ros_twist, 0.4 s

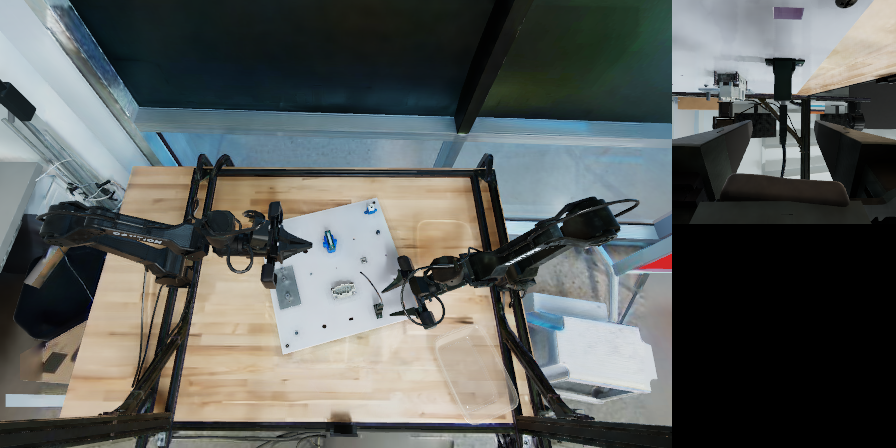R 340 75 97, 87 25 -43, -28 96 -1, 57. Camera 482 301 1028, 0 -44 -90, -100 1 0

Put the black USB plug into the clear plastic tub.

twist: {linear: {x: 0.025, y: 0.006, z: -0.015}, angular: {x: 0.00, y: 0.00, z: 0.01}}
gripper: {position: 0.040}
